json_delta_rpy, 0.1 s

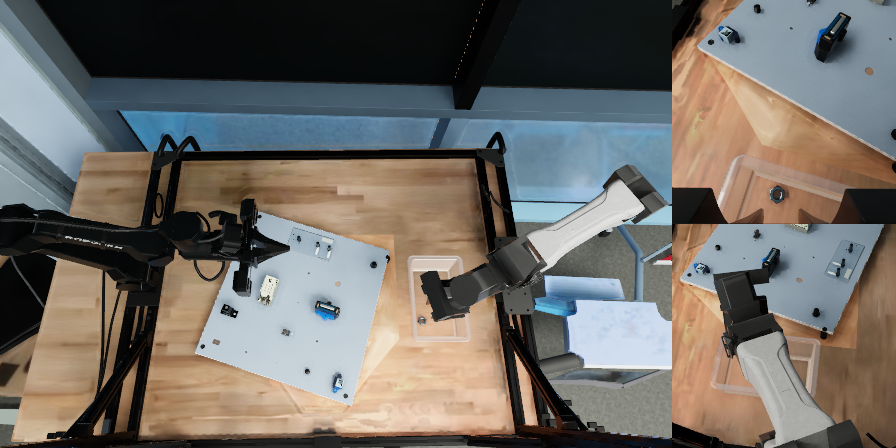R 223 102 97, 60 18 -78, 27 -96 -1, 30. Camera 454 304 1069, -1 -39 -92, -100 0 1

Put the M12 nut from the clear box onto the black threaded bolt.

{"arm": {"position": {"x": -0.1, "y": -0.6, "z": -0.5}}}
